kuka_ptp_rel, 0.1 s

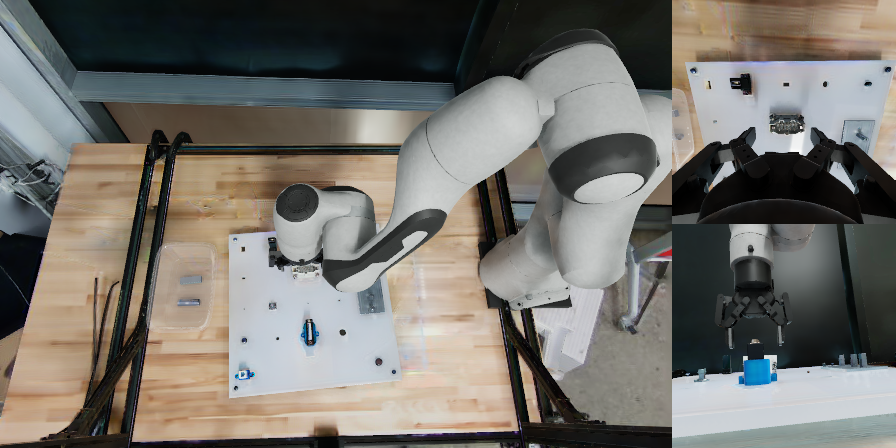R joints -4 14 4 -136 -3 150 43, 512 1 89, 1 0 -100, -100 -7 -1, 85. Camera 476 314 1041, -4 -40 -91, -100 2 4

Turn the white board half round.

PTP_REL {A1 0.10, A2 -1.33, A3 -0.08, A4 0.33, A5 0.18, A6 -1.63, A7 -0.13}
GRIP(84.7)
